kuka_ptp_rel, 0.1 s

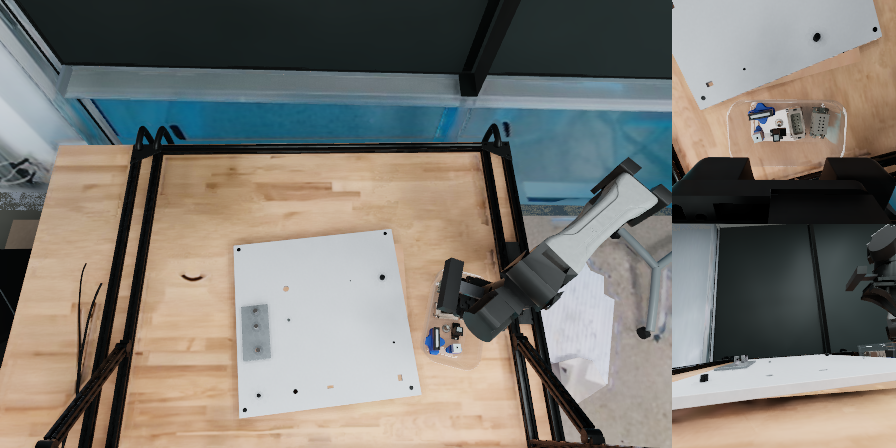R joints 38 68 63 -78 10 53, 133 111 151, 20 -7 -98, -27 -96 2, 22. Camera 446 308 1057, -2 -40 -92, -100 1 1

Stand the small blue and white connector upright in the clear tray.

PTP_REL {A1 -0.10, A2 0.08, A3 -0.08, A4 0.12, A5 -0.01, A6 -0.10}
GRIP(24.2)
